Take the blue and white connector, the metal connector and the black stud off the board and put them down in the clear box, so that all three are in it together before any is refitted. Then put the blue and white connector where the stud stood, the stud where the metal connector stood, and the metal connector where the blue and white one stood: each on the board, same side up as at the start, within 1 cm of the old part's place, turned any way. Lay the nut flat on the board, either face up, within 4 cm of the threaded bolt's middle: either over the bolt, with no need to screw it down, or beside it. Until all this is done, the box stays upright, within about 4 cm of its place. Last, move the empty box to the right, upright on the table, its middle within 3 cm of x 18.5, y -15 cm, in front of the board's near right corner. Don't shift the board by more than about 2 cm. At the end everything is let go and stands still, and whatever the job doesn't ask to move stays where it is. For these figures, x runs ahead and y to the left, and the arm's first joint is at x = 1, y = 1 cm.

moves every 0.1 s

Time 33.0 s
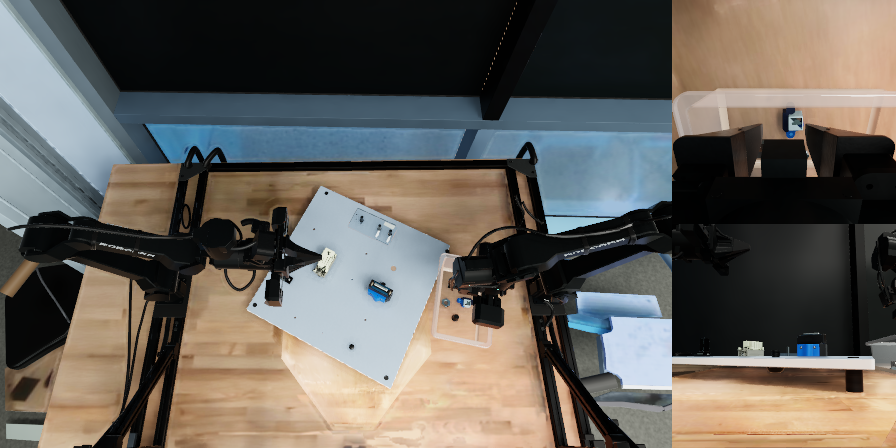C564 R570750327495600500478499403036

R488518494501500494500
R492519495501500496500
R495518496
R498515499
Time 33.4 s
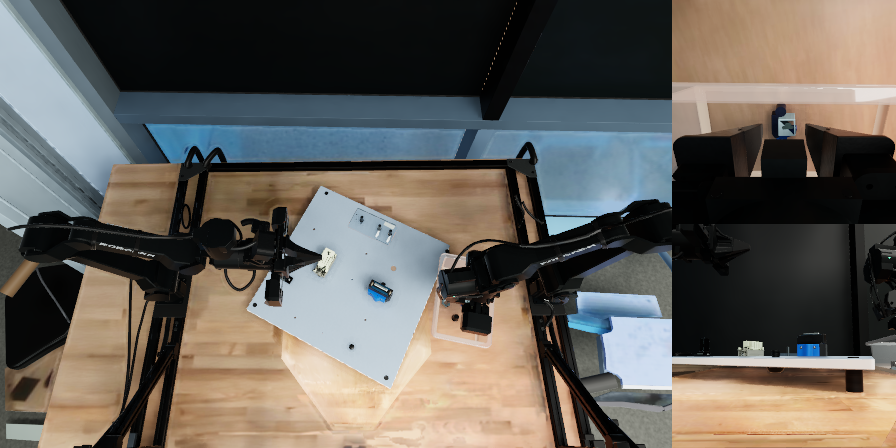C564 R567758325500600501478501402036

R499513500
R500509500
R501506500
R501503500500500499474
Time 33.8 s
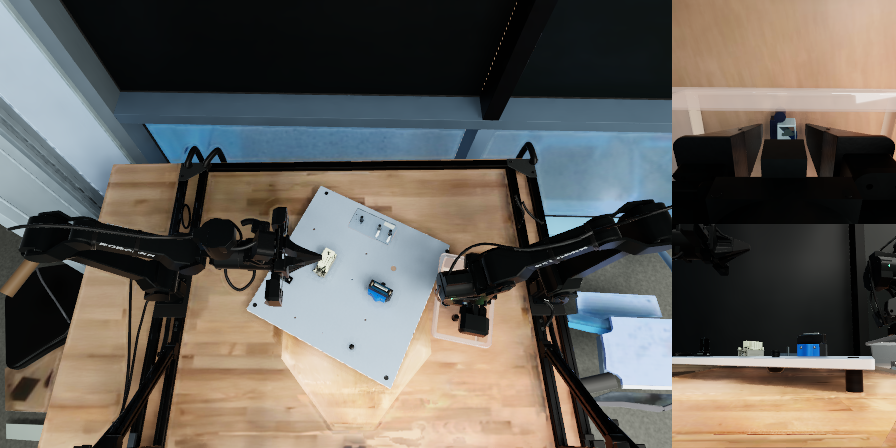C564 R566761325501600501478501402031

R501502501500500499474
R500501500500500500483
R500501500500500500488
R500500500500500500488
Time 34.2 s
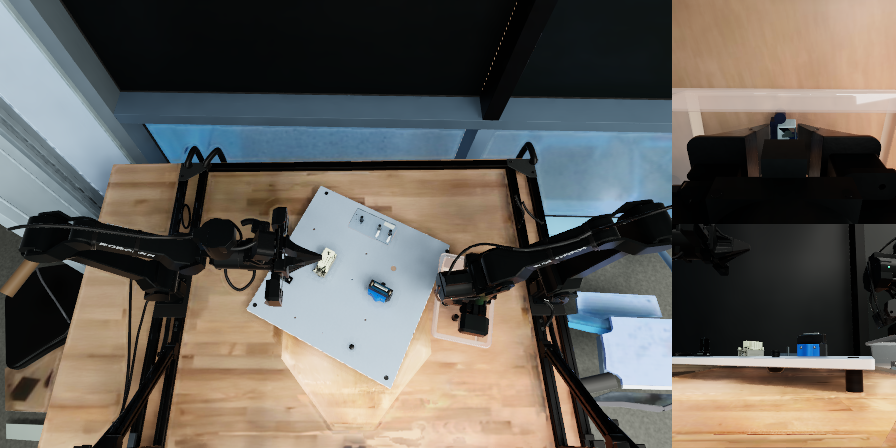C564 R567761325501600501478502403022

R500500500500500500488
R500495500
R501489500
R500479500
R500472500
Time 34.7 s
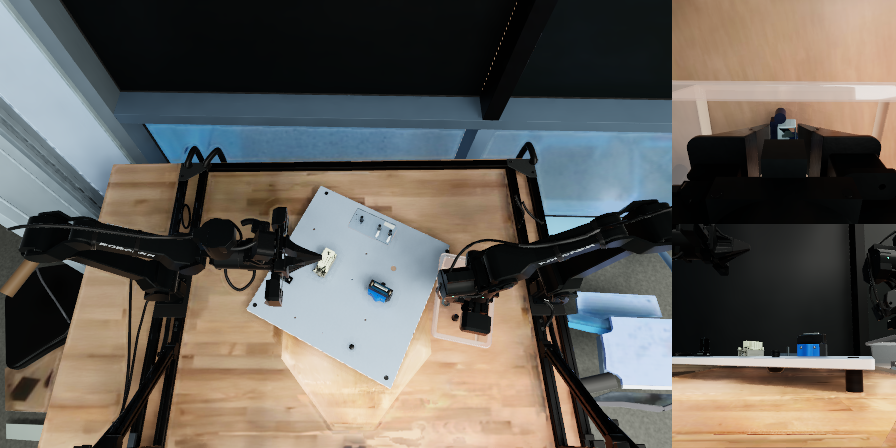C564 R566757325501600501478501403022

R500468500
R500468500
R500480500
R501493500
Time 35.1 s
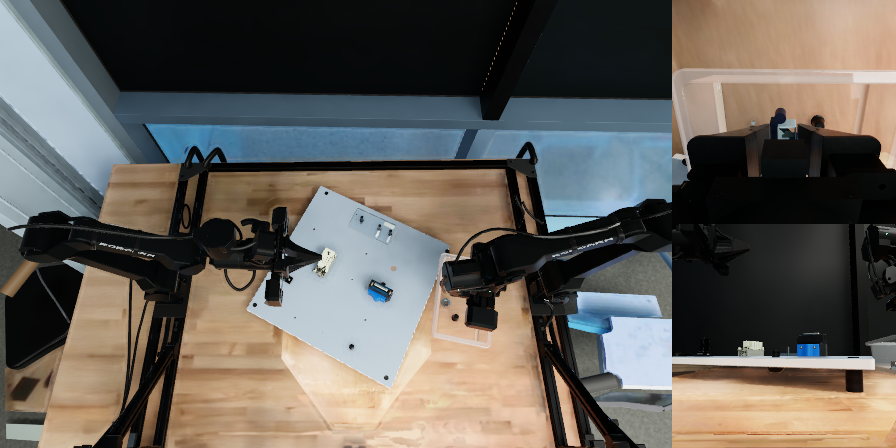C564 R566745325501600501478501403022

hold
hold
R498493502
R496486505500502500490
R490487513500504500490
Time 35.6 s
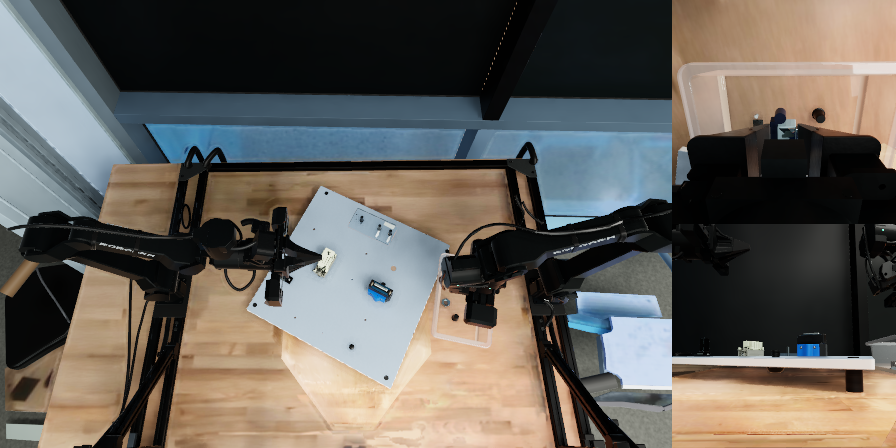C564 R565743326500600501477501403022

R484492520500506500490
R480497525500506500490
R480499526500506500490
R480500526501506500490
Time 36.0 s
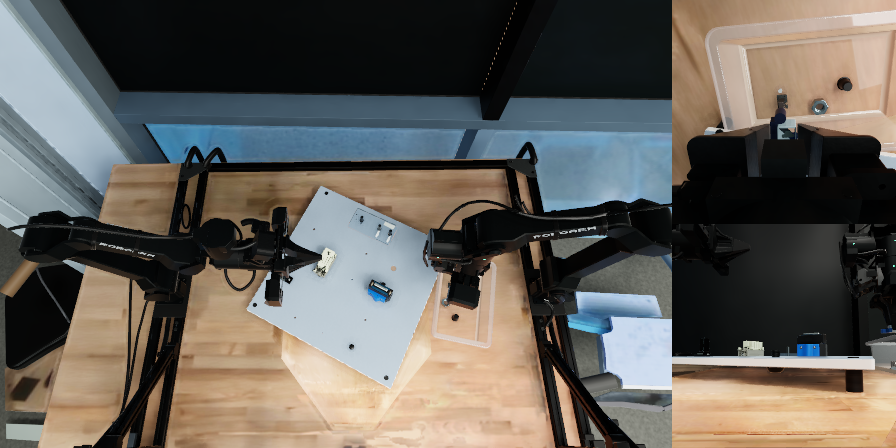C564 R558741336501600501467502405022

R479499526501506500490
R479499526500505500490
R479500526500505500490
R480500524500506500490
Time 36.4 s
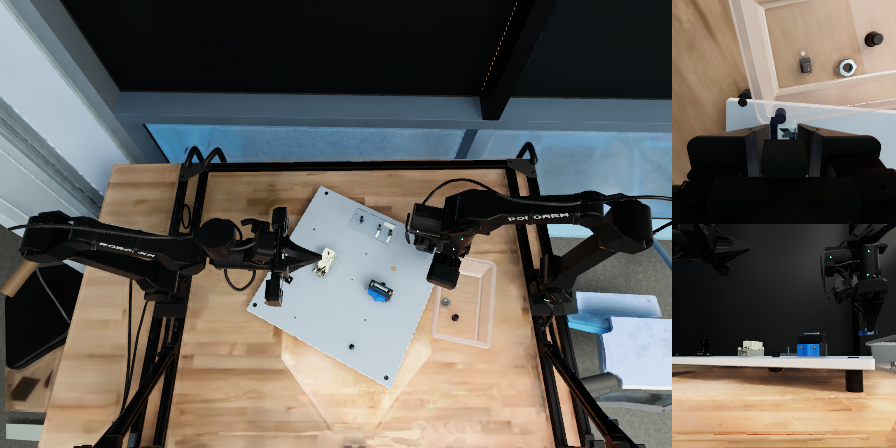C564 R551741346502600501461502408022

R482500522500506500490
R485506519500505500490
R488512515500504500490
R495518507
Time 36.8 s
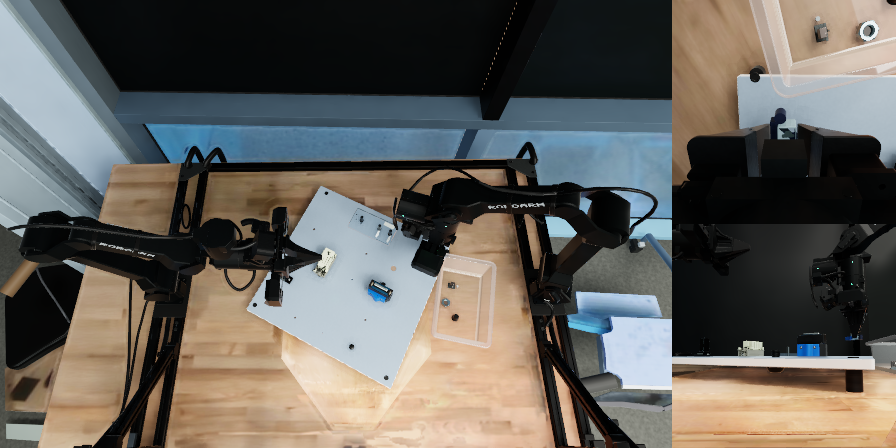C564 R545744354502600501454502411022

R498517503
R501512500
R502510499
R503510499
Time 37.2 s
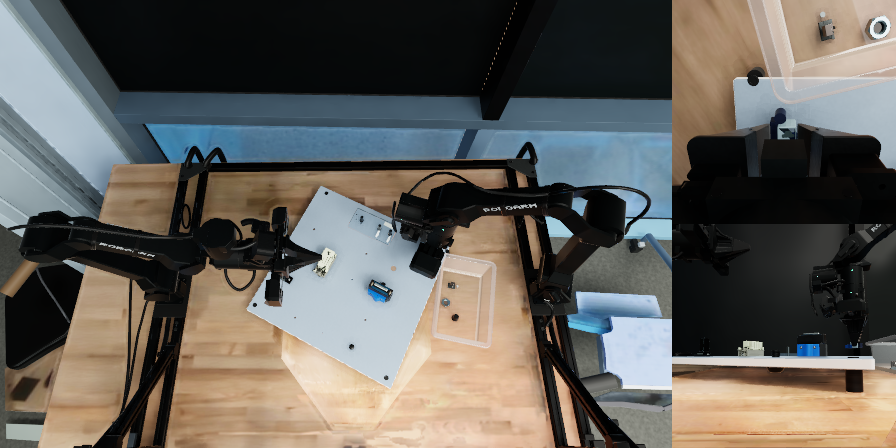C564 R545749354502600501454502411022

R502509499
R503507498
R503506498
R503505498
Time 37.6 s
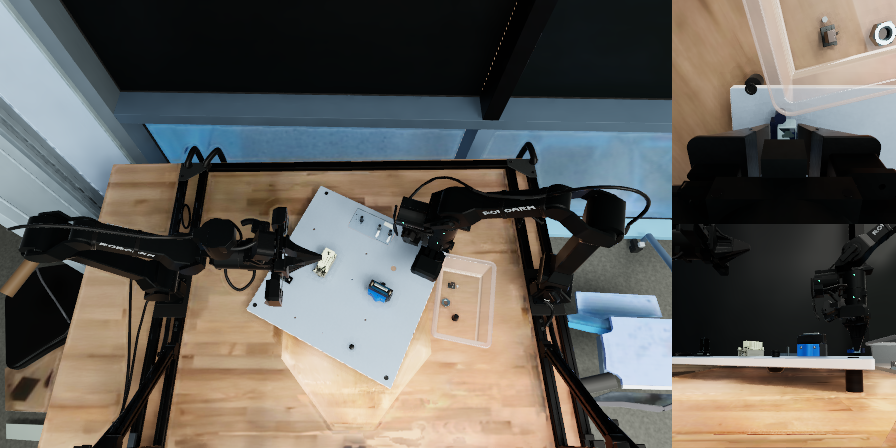C564 R546752354502600501454502411022

R502503499
R502503499
R502505499
R501503499
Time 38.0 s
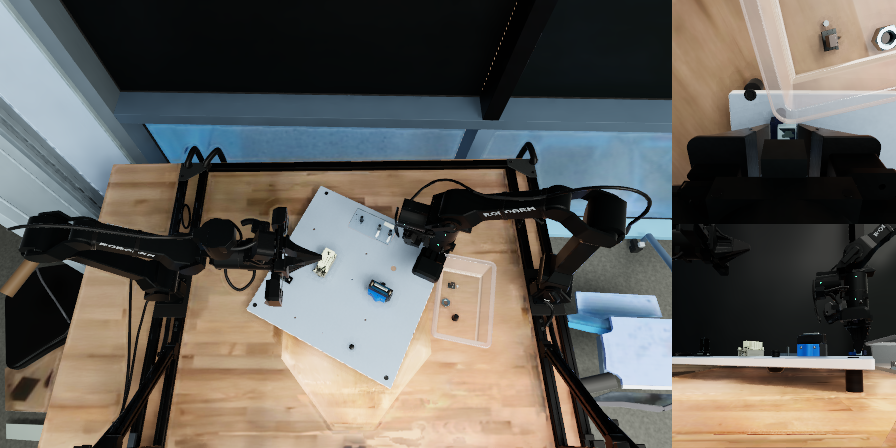C564 R547753353502600501454502411022

hold
hold
hold
R500500500499500500514
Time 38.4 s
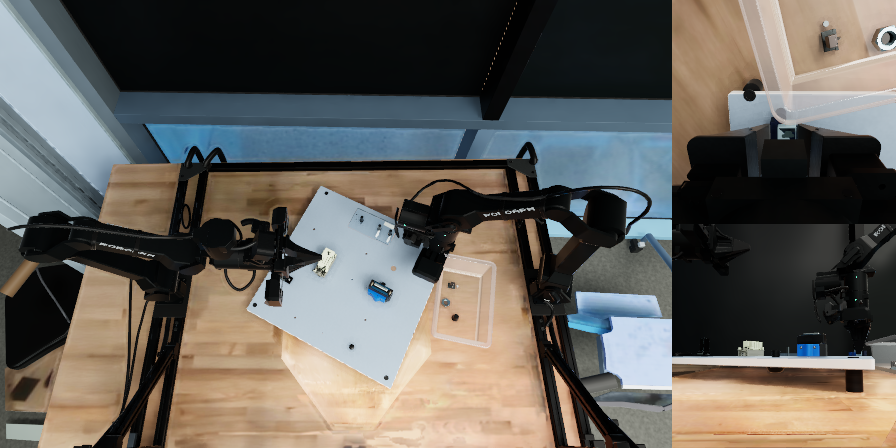C564 R547753353502600501454502411023

R500500500500500500510
R500500500500500500507
hold
hold
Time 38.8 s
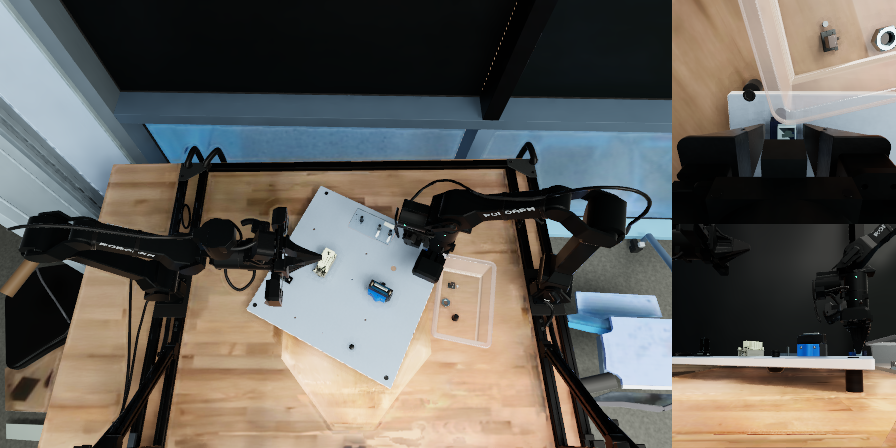C564 R547753353502600501454502411032

hold
R501493500
R500484500
R501476497501498502500
R503471494501496504500
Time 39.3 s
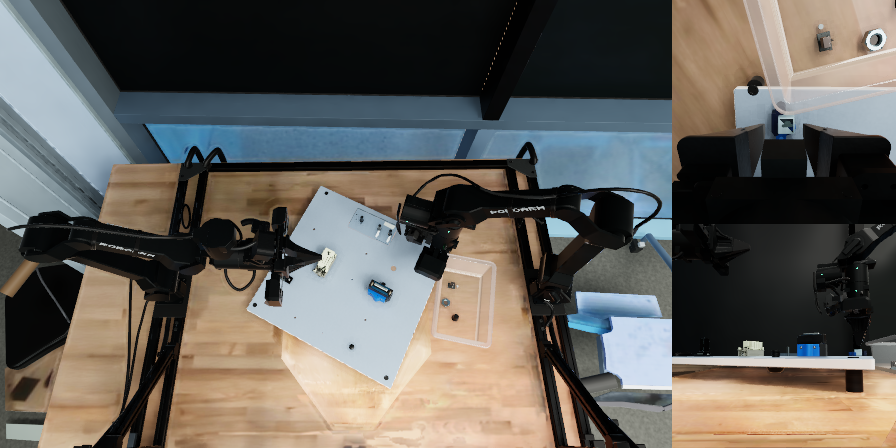C564 R548746352500600502455502411032

R506476485502495505494
R511483479501495505494
R513495473501495505500
R514503472501495505500
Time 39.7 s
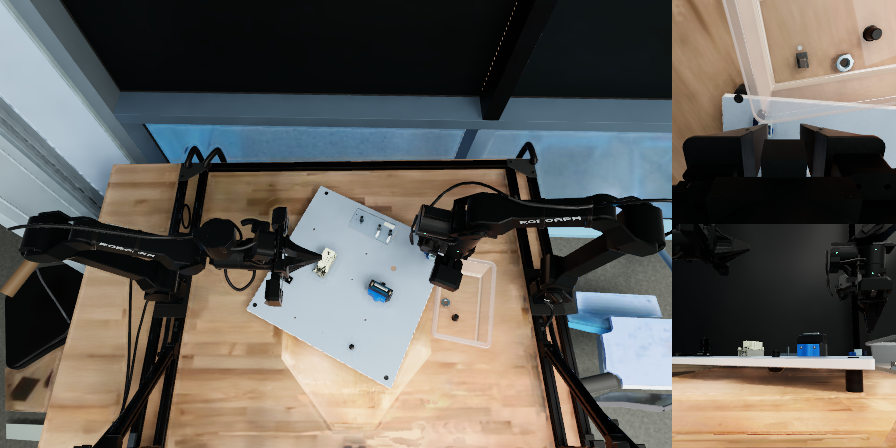C564 R551741343493600503462500407026

R513509471502495505500
R513512473502495505500
R513515474501495504500
R512515475501495504500
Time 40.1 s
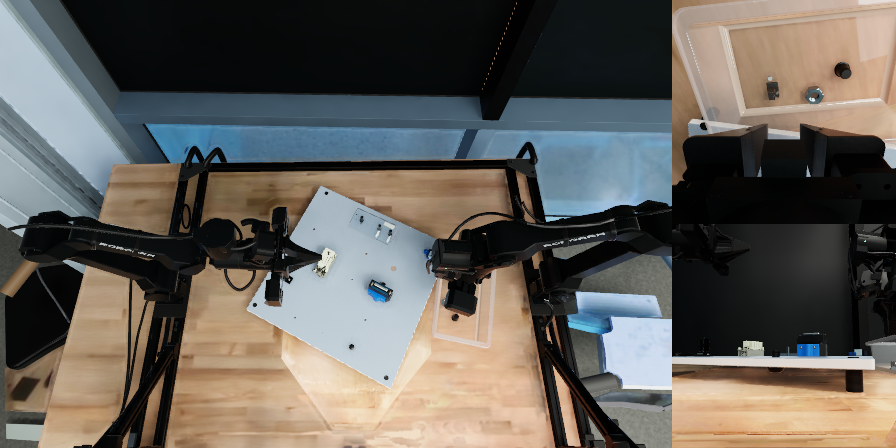C564 R556746332487599505469501405026

R508510484501497503500
R506509487501498503500
R506509488501498502500
R506509487501497502500
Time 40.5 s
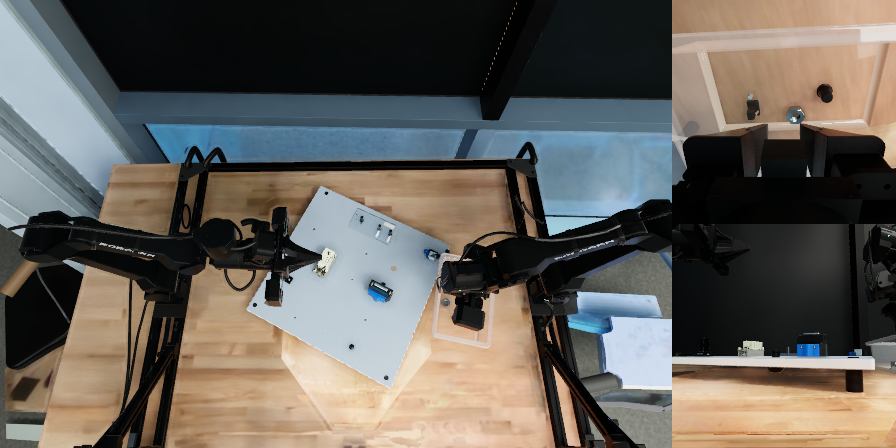C564 R559750327483598506473501404026

R505506489500498502500
R503504494
R502503495500499501500
R503504495501498502500
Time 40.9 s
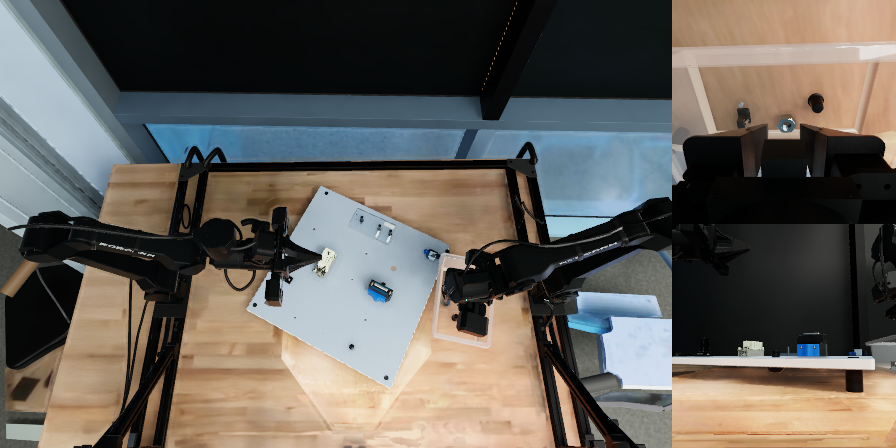C564 R560751324481598506474501403026

R503504494
R502504495500499501500
R502503495500499501500
R503504495500498502500
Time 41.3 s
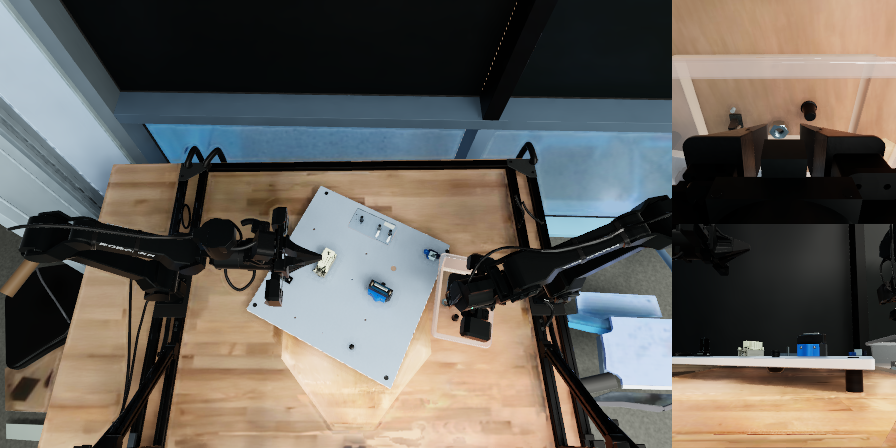C564 R561753322478597506477501403026

R502503496
hold
hold
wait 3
R497501493
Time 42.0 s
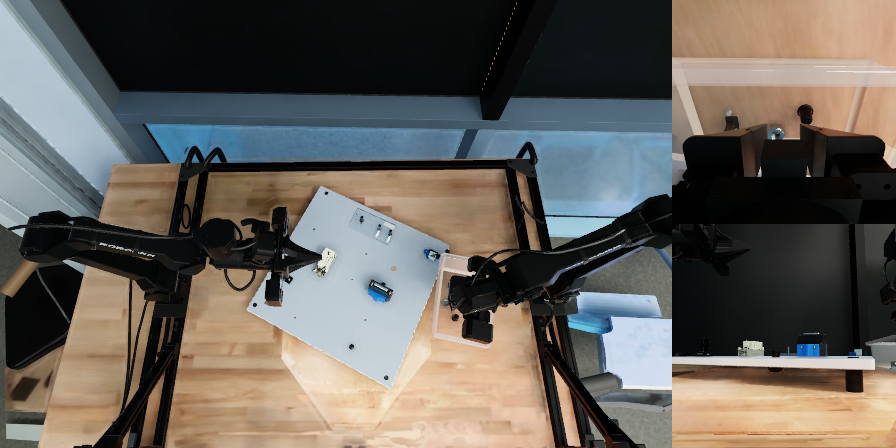C564 R561753321477597506478501403026

R493502487
R491507486
R493513489
R497515494
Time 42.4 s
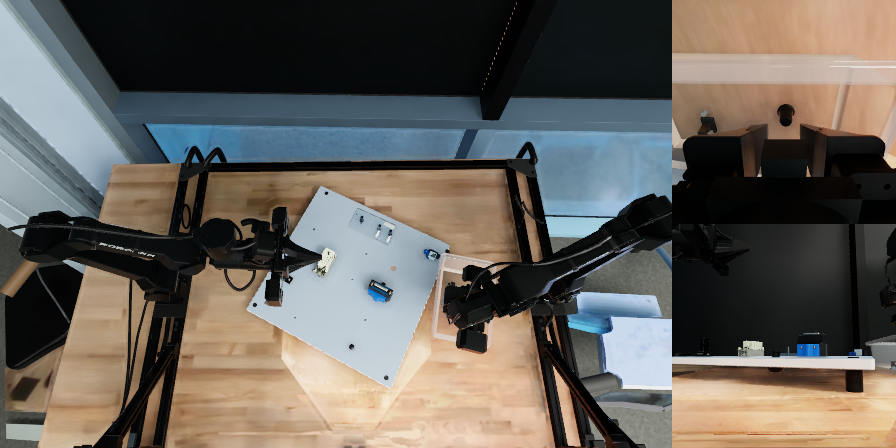C564 R558757316477597506478501403026

R499514498
R500510500
R500507500
R500504501501500500479
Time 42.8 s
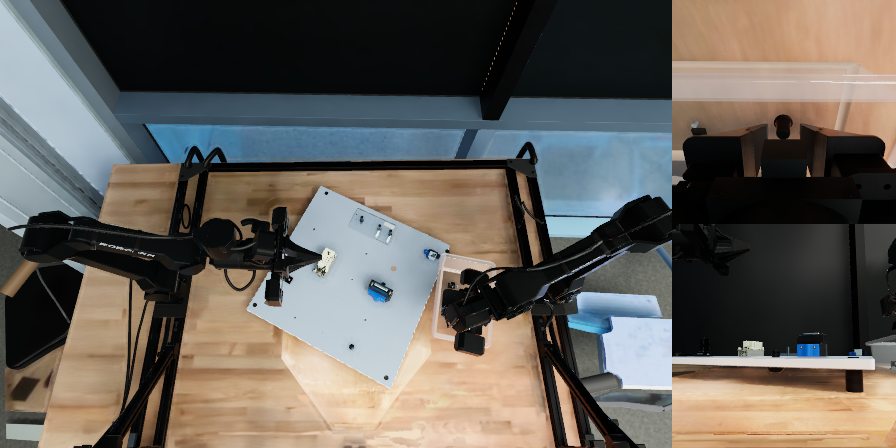C564 R558761316477597506477501403022

R500501500500500500479
R500500500500500500489
R500500500500500500492
R500500500500500500492
R500500500500500500492
R500495500
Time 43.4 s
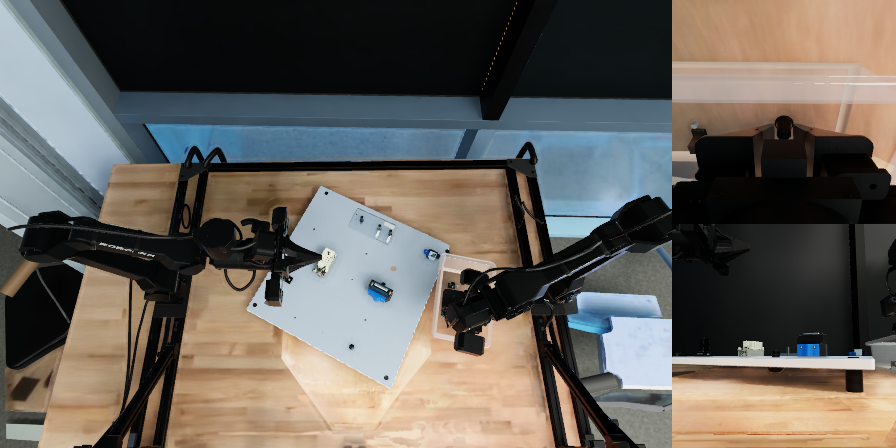C564 R558760316477597507477501403015

R500489500
R500478500
R501472500
R500468500
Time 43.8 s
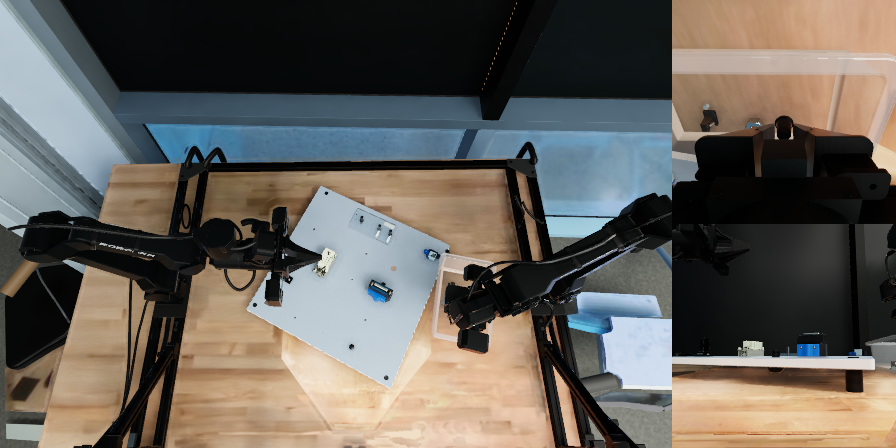C564 R558753316477597507477501403015

R500468500
R500480500
R500493500
hold
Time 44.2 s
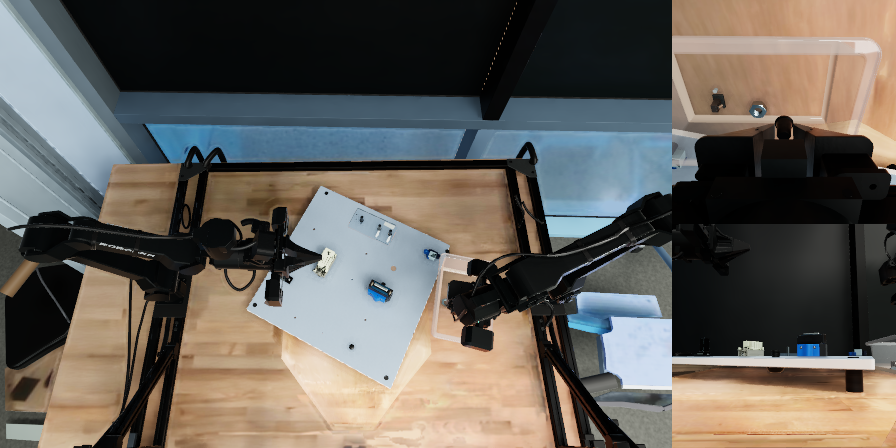C564 R558745316477597507478501403015

hold
R495494500500502500490
R490487500500504500490
R479486500500505500490
R470490501500505500490
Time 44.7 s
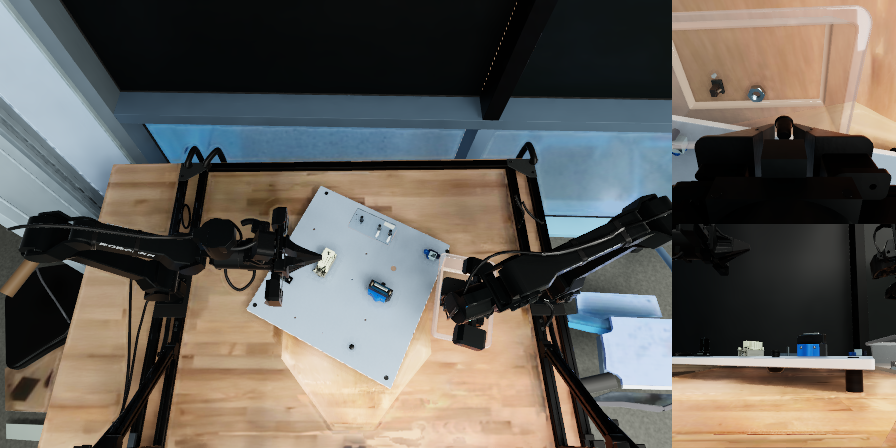C564 R554742316478597508473501404015

R465495501500504500490
R464497501500504500490
R464499501500504500490
R464499501500505500490
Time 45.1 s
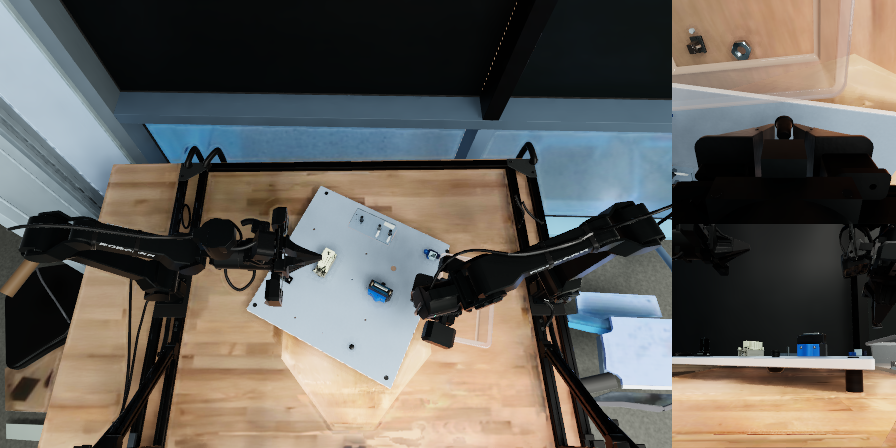C564 R538741317479597509466502406015

R464499500500505500490
R465499500500505500490
R464499501500505501490
R465498501500505500490
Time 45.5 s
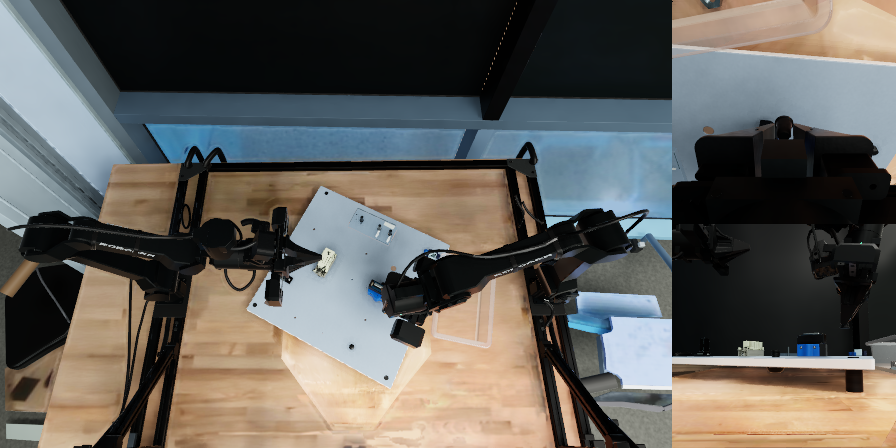C564 R526741318479597511461502408015

R464498501500505500490
R464498501500505501490
R465500501500505500490
R464500501499505500490
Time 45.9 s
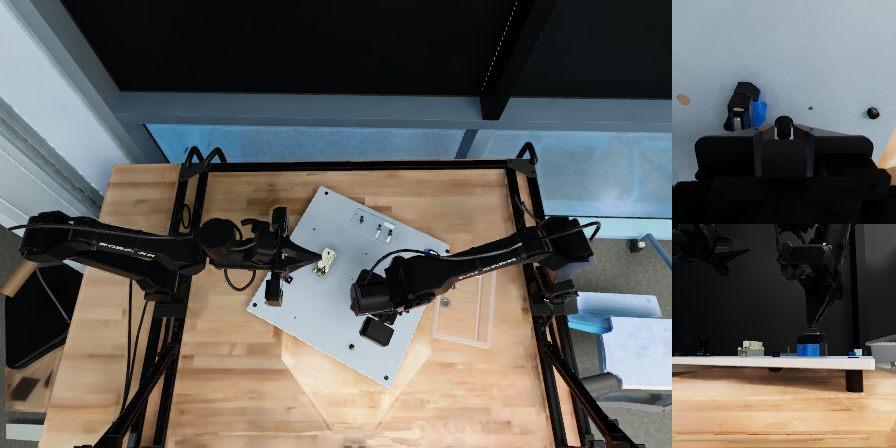C564 R511741319480597512455502411015

R464502501500505500490
R465503501500504500490
R466506501500504500490
R470508502500504500490
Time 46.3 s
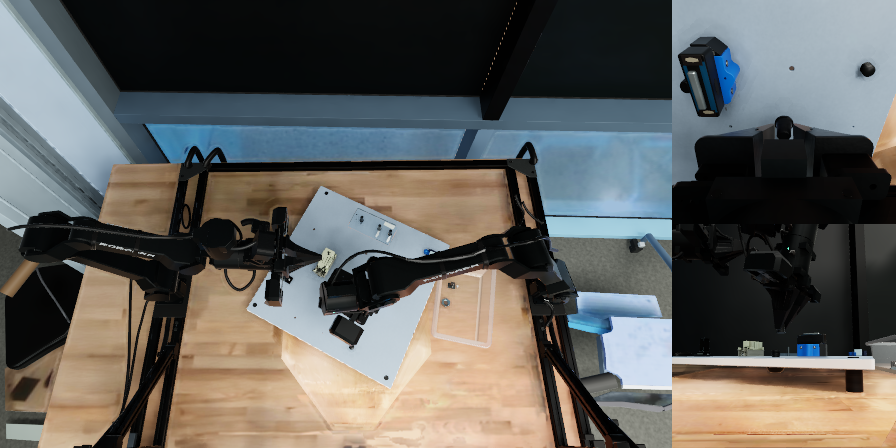C564 R496743320481597514449502414015

R480507502500503500490
R486509502
R489511502500501500490
R490512502
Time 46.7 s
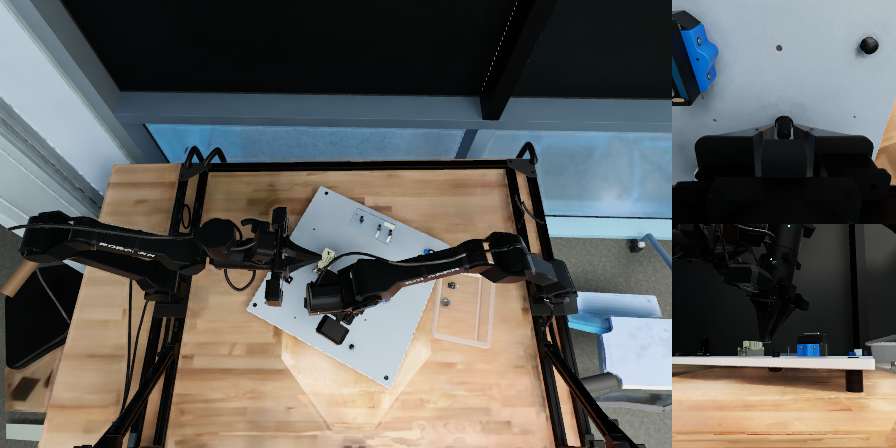C564 R491747321481597514447502415015

R492509501500501500490
R494506501
R496505501
R497506501
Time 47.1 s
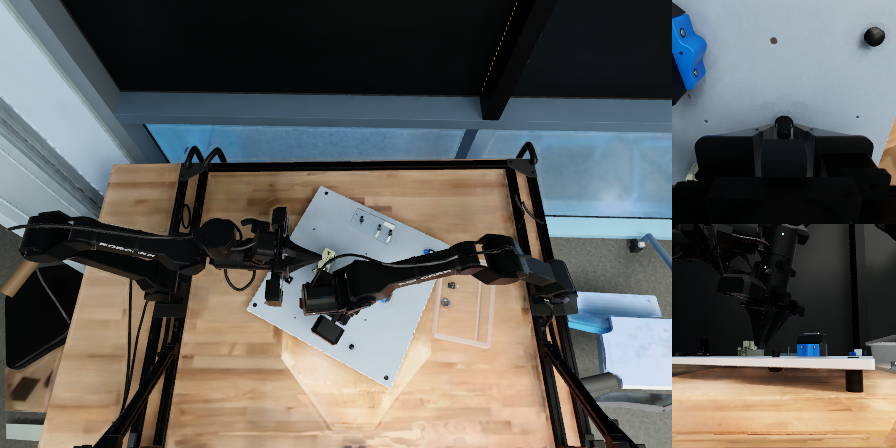C564 R488750321481597514446502416015

R498506500
R498506501
R499506501
R499504501
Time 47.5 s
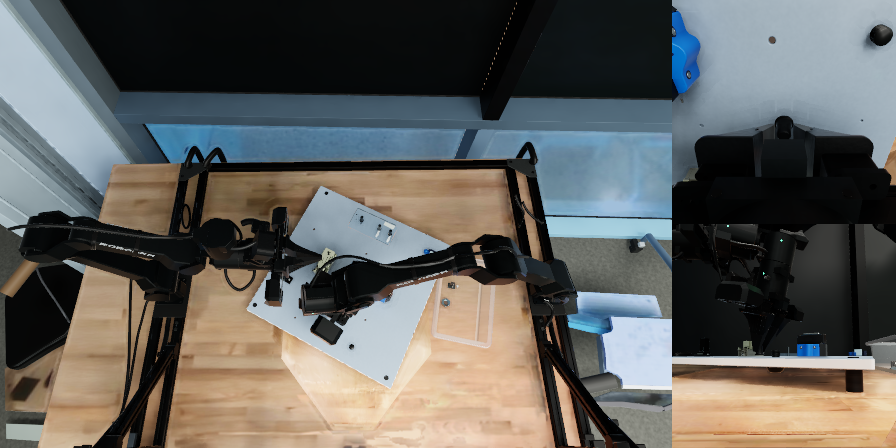C564 R488753322481597514446502416015

R500502501
hold
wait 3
R499499500500501501514
R499500499500500500510
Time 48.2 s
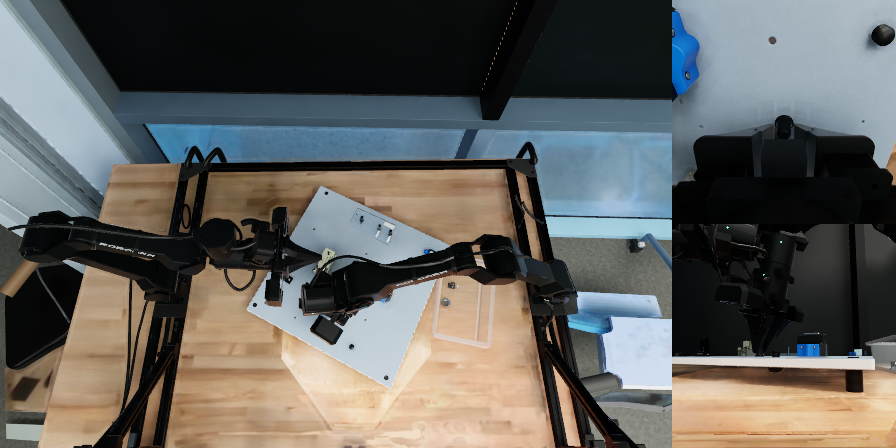C564 R488753322481597514446502416016

R500500500500500500507
hold
hold
hold
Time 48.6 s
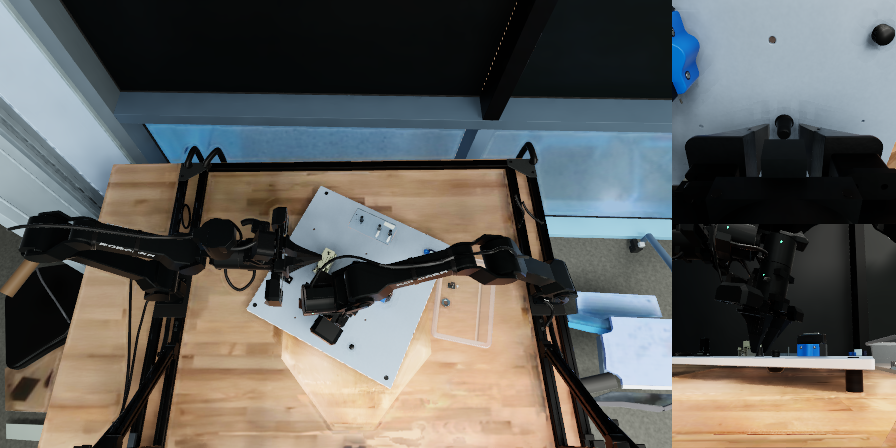C564 R488753322481597514446502416024

R503492499
R505483498
R513478499499499499500
R522477501499497499500
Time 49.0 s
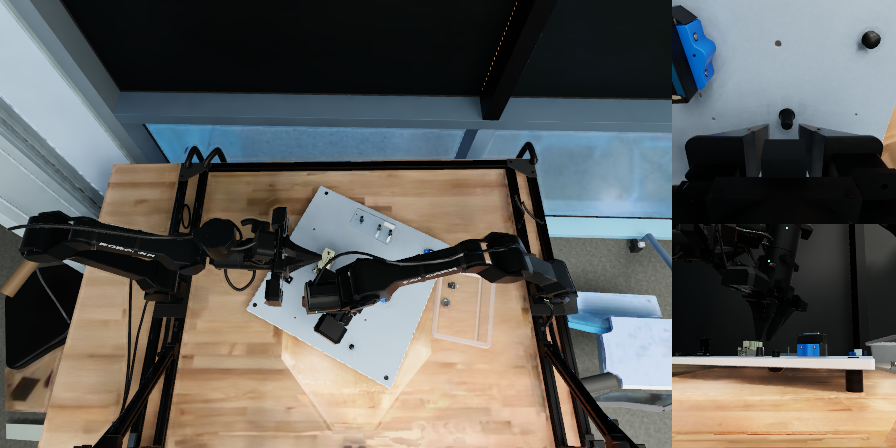C564 R491746321482597514446502416024

R529483504499496499500
R533489506500495498500
R534494506500495498500
R535496508499496498500
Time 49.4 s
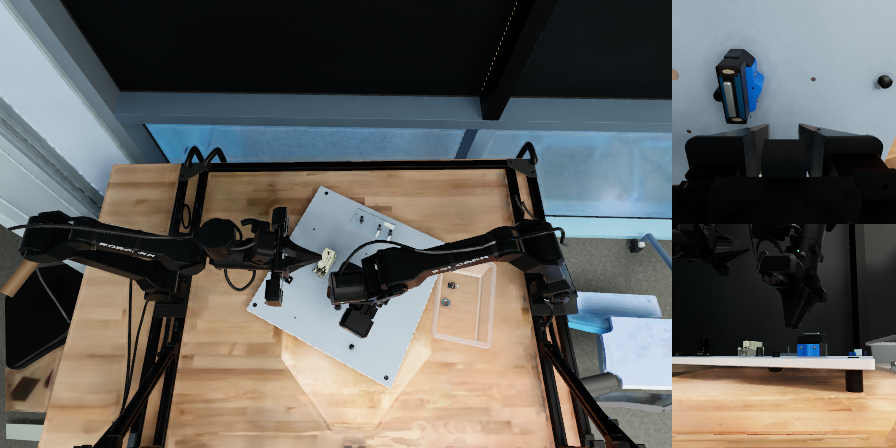C564 R504741323483598512452502412024

R535498508499496499500
R535500509499496499500
R535501509500495498500
R535501508499496498500
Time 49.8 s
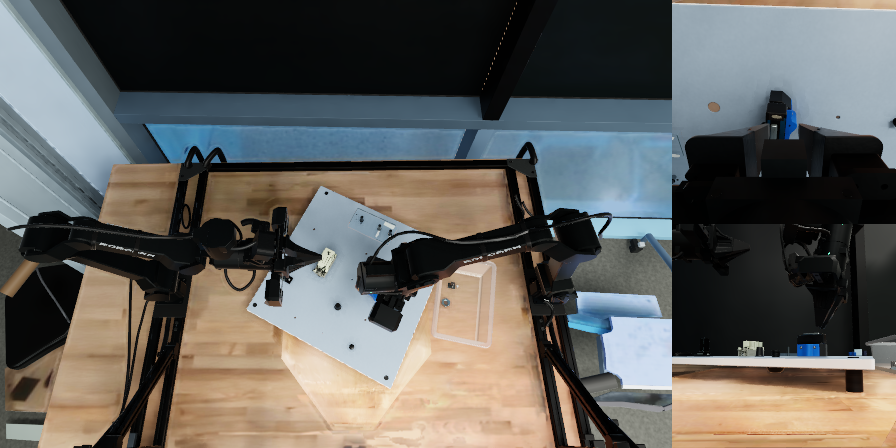C564 R519741326484598509457502410024

R535501509499496498500
R535501509499496499500
R535501509500495499500
R536501508500495498500
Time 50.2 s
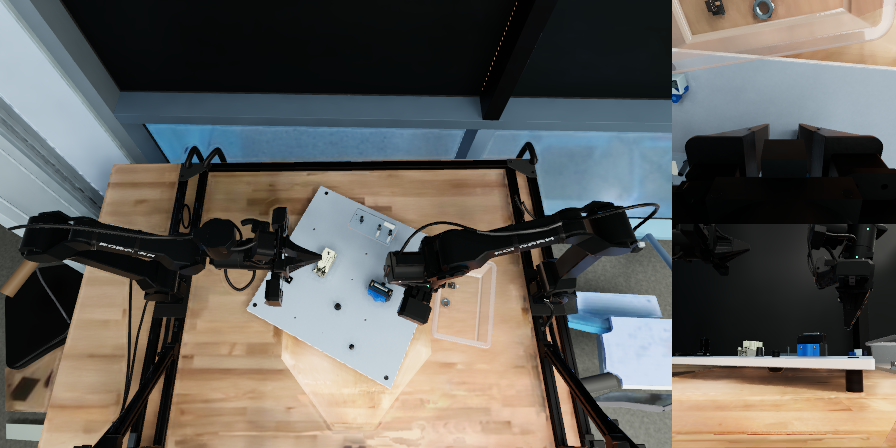C564 R533741329486599507462501407024

R535501508499496498500
R535502508499496498500
R535504509499496498500
R535504509500496499500
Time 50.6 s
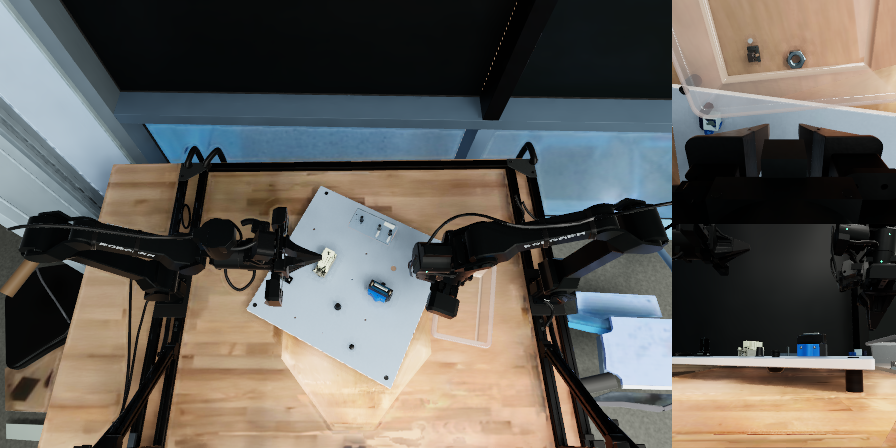C564 R547741332488599505467501405024

R535508508500496498500
R532510507500496498500
R520507505499497499500
R515508504499498500500
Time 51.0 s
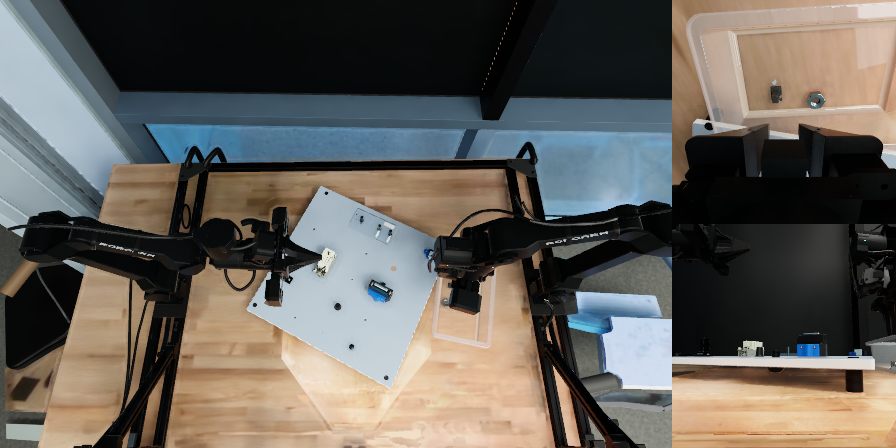C564 R558744334489599504472501404024

R514511504500498499500
R514512503500498499500
R511509502500498499500
R506505502
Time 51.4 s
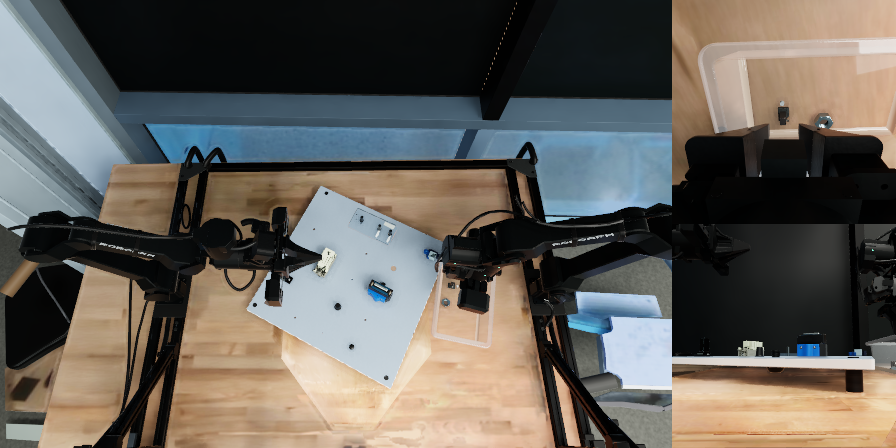C564 R563748335490599503474501403024

R502505501500499500500
R501507500499499500500
R502508500
R503507501500498499500
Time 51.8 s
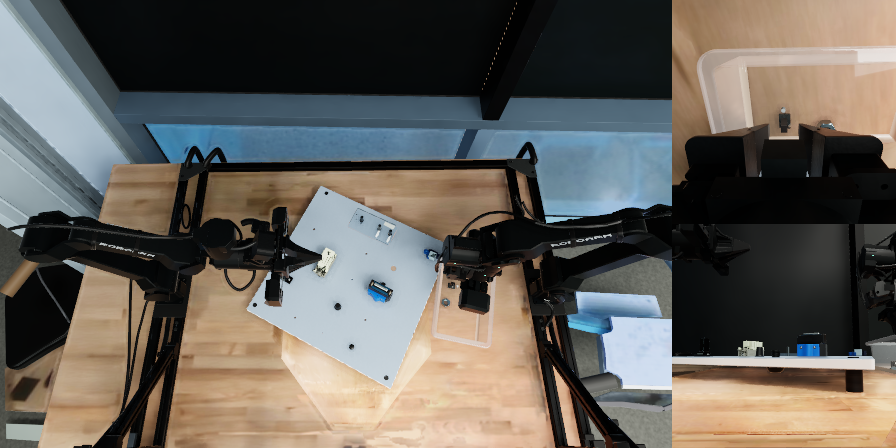C564 R564750335490599502475500403024

R502506501
R502506500
R501506500
R501504500
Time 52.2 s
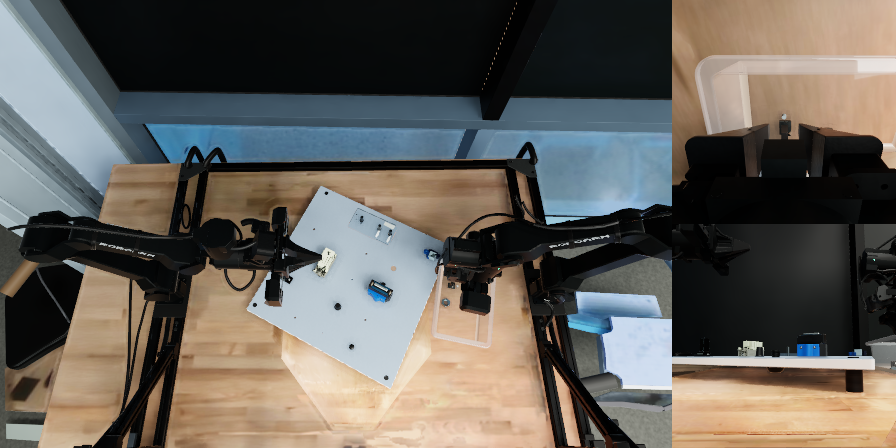C564 R565752335491600502477500403024

hold
hold
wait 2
R493502500499500496500
R487503501499500493500
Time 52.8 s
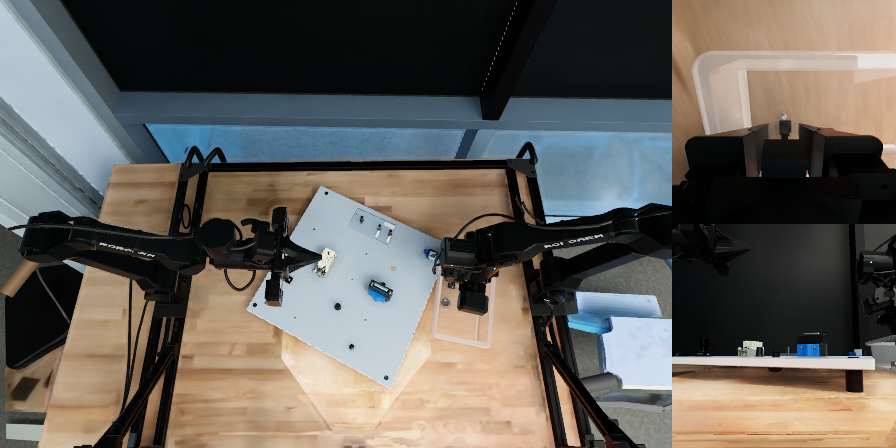C564 R563753335494600502477501403024

R485508500500500493500
R487513500500500493500
R493515500500500496500
R497513501
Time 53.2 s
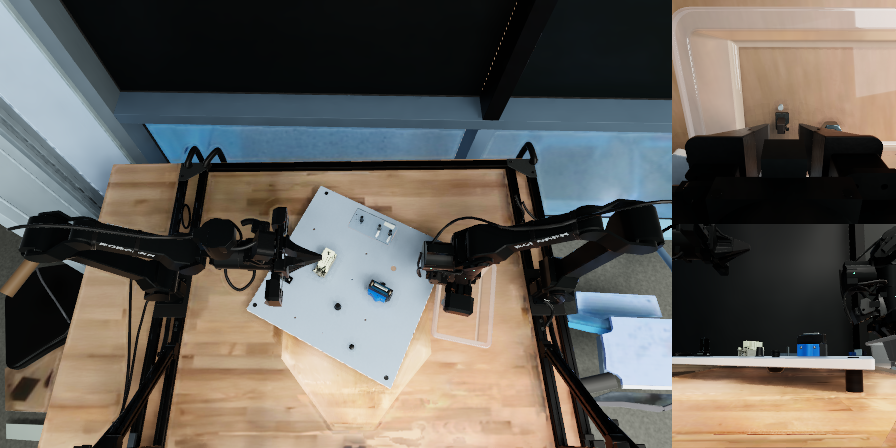C564 R559758336501600501477501403024

R500510500
R500507499
R500503500500500500476
R500501500500500500476
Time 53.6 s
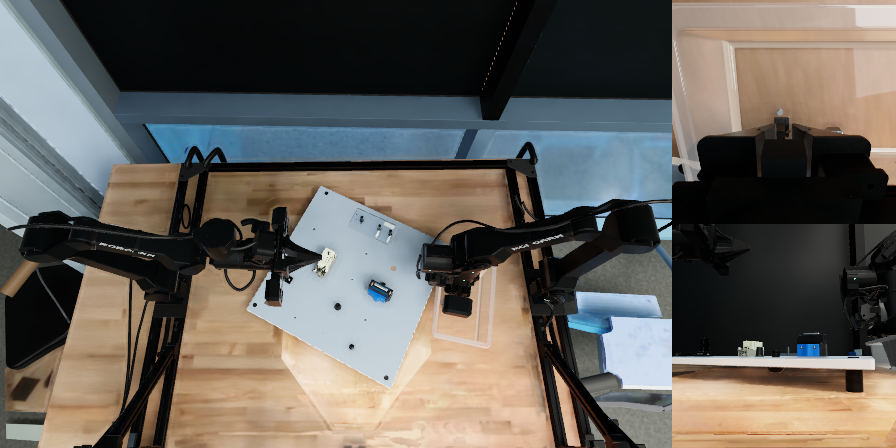C564 R559760336501600501477501403012

R500500500500500500488
R500500500500500500490
R500500500500500500490
R500500500500500500490
R500494500
R501489500
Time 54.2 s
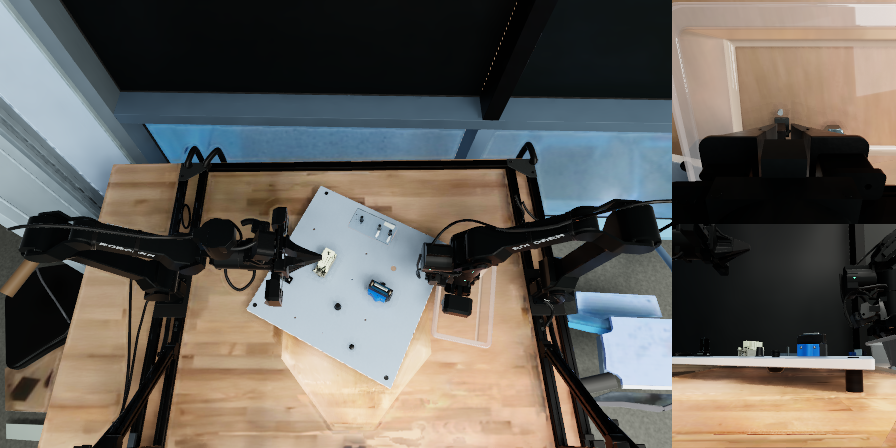C564 R559760336501600501477501403011

R499479500
R499472500
R500468500
R501467499
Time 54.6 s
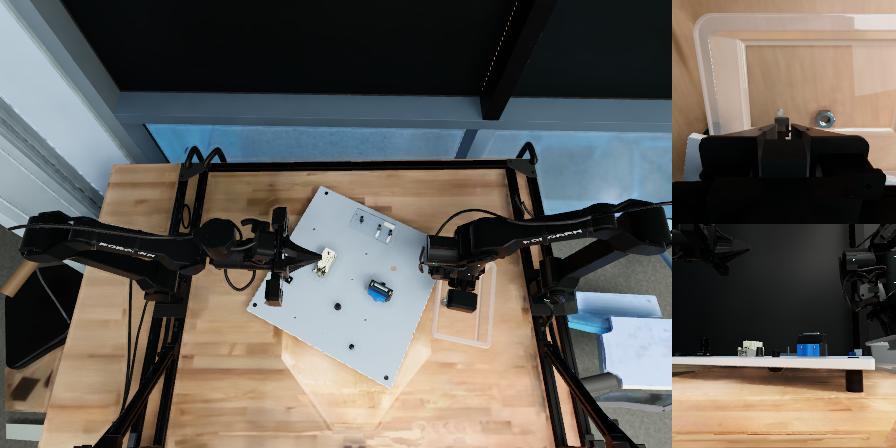C564 R559748336501600501477501403011

R501480499
R499493500
hold
hold
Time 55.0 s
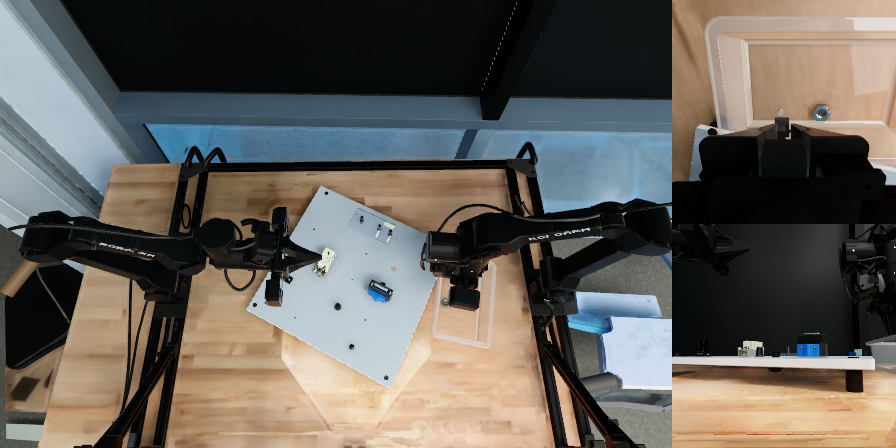C564 R559745335501600501477501403011

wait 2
R497493497500497500490
R495487494500494500490
R488487486500493500490
R481490479500493500490
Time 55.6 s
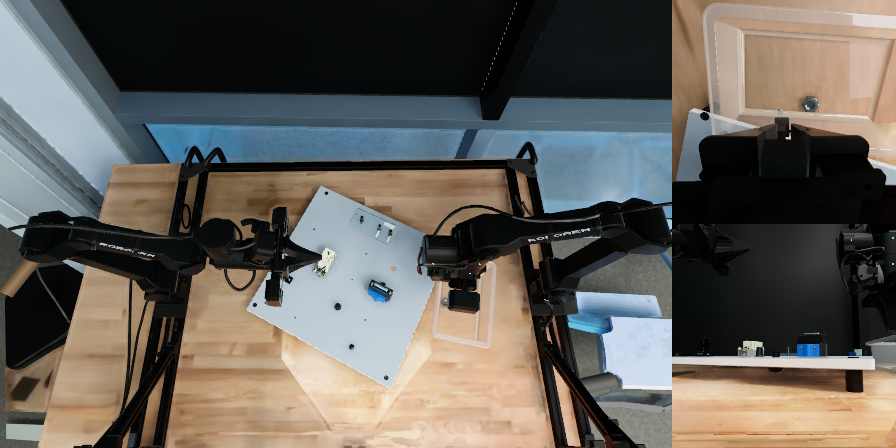C564 R555741332501600501485501401011

R477495475500493500490
R477499475500493500490
R478502475500493500490
R477503475500492500490
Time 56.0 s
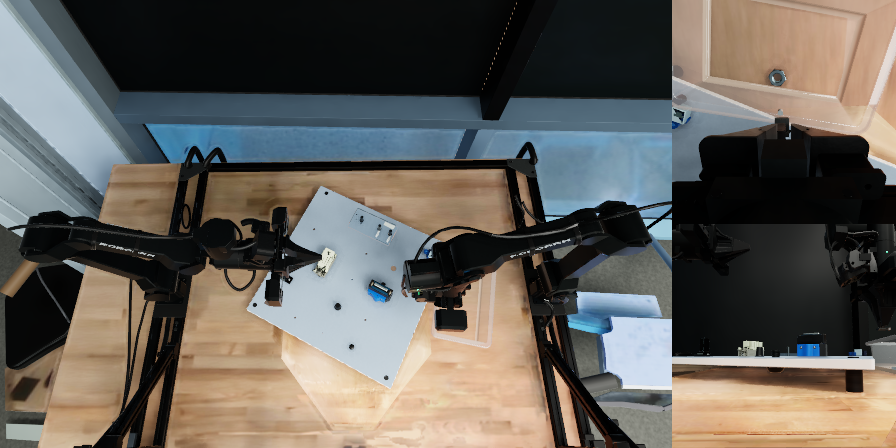C564 R547740324501600501493501400011

R477503475500492500490
R477503475500493500490
R477503475500493500490
R477503475500493500490
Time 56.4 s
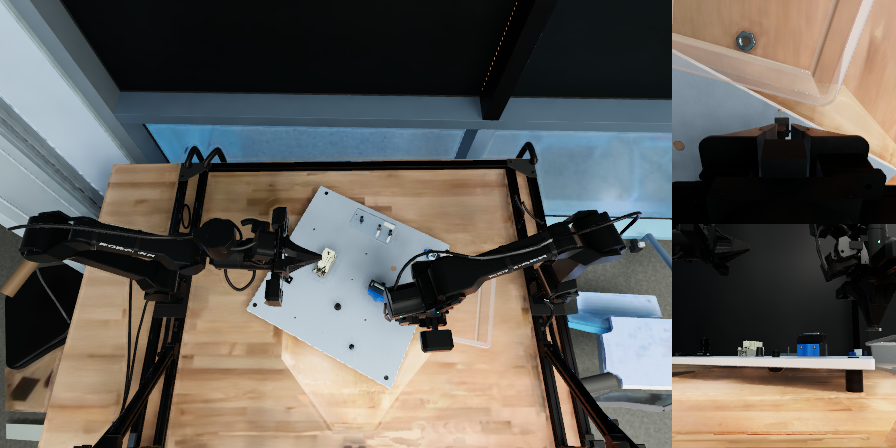C564 R536742313501600502505502400011

R477502475500492500490
R477502475500493500490
R477503475500493500490
R477503475500493500490
